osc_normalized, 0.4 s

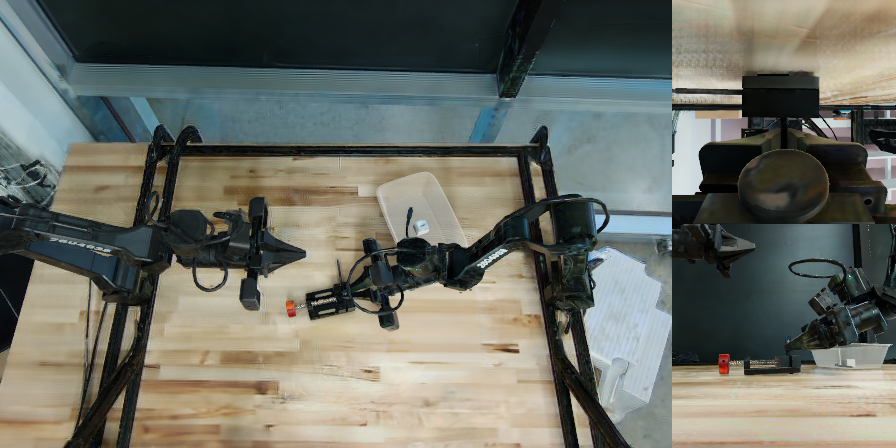R 456 10 52, 91 18 -36, -19 98 0, 6. Camera 467 297 1029, 1 -42 -91, -100 -2 -1

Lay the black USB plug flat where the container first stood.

[-0.005, 0.001, 0.151, 0.004, -0.002, 0.005, 1.00]
